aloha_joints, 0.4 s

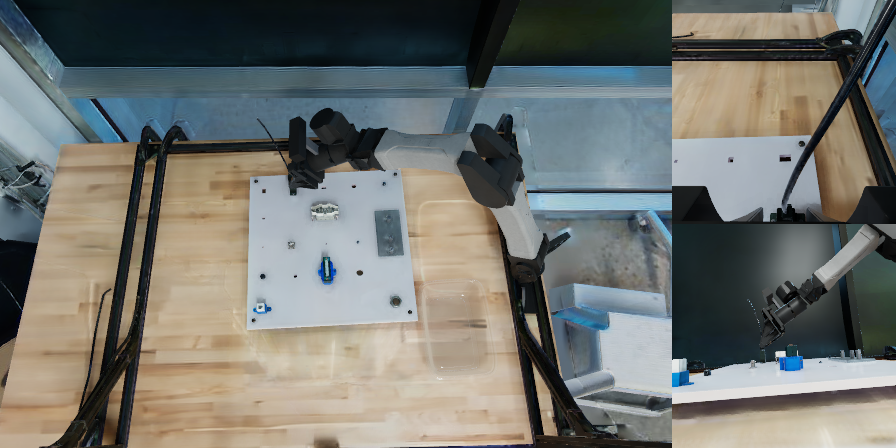R joints -28 123 92 -4 -24 -15, 530 -220 89, 85 0 -53, -1 -100 0, 37. Camera 430 315 1083, 0 -39 -92, -100 2 -1
[-0.494, 2.147, 1.597, -0.064, -0.413, -0.270, 0.50]

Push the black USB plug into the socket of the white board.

[-0.537, 1.985, 1.454, -0.084, -0.458, -0.301, 0.76]
